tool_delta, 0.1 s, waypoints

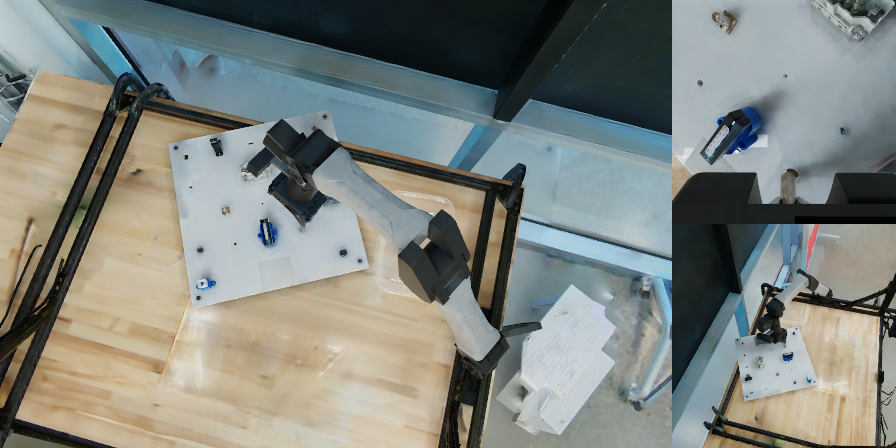R -61 871 228, -32 94 -14, 56 30 77, 13. Camera 945, 0 97 25, 100 0 0

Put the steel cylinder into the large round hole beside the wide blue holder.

R499503507499501500487
